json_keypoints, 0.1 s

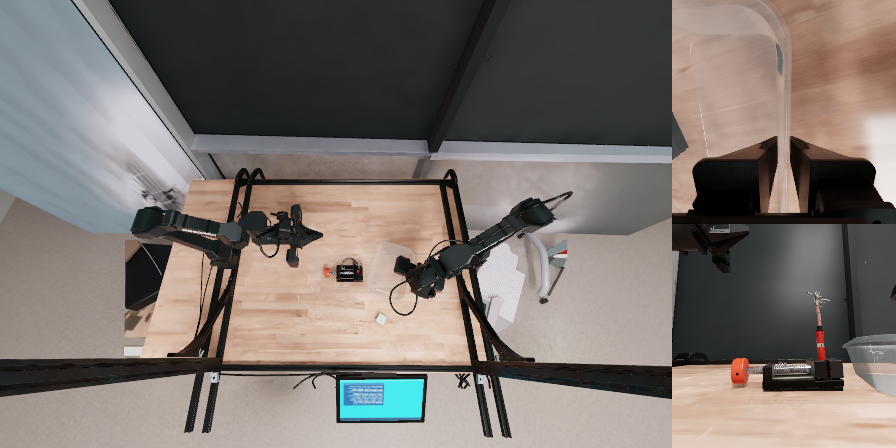R 228 69 48, 32 -10 -94, -90 28 -33, 7. Camera 484 338 1043, 1 -43 -90, -100 -1 -1
{"arm": {"points": [189.9, 80.6, 160.7, 240.7, 65.1, 52.2, 216.0, 72.8, 43.0]}}

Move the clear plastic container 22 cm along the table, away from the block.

{"arm": {"points": [189.7, 80.5, 177.5, 236.8, 66.0, 67.7, 218.8, 71.5, 61.0]}}
